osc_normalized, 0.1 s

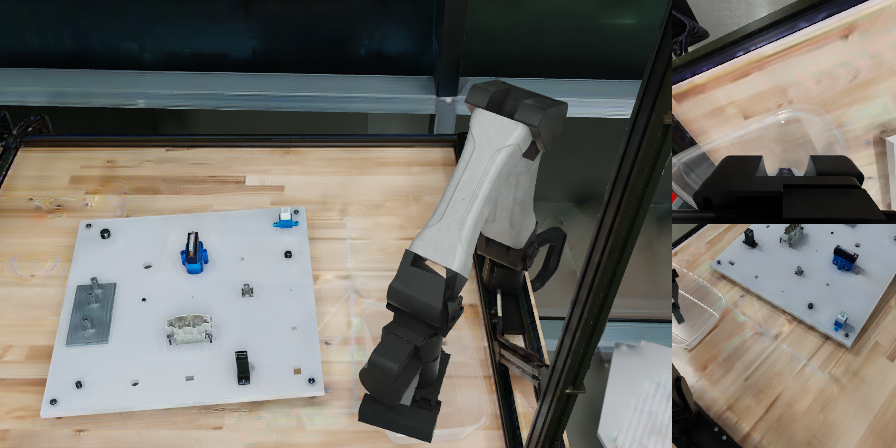R 146 200 24, -1 -2 -100, 95 -33 0, 14. Camera 263 831 926, 0 -73 -69, -100 0 0

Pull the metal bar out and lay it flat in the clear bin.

[0.001, -0.003, 0.002, 0.000, 0.000, 0.000, 0.71]
